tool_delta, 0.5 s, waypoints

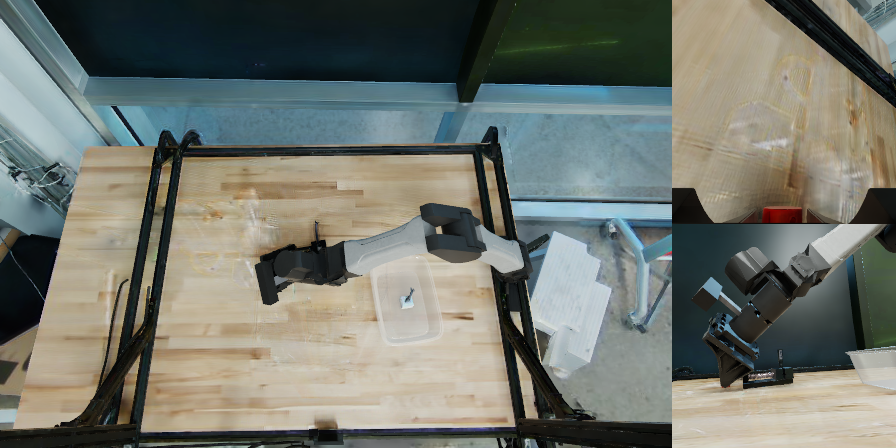R -146 1044 351, -76 60 26, -18 -56 81, 43. Camera 1072, 0 92 40, 100 0 0

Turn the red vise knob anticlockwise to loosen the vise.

R498508505492500496499
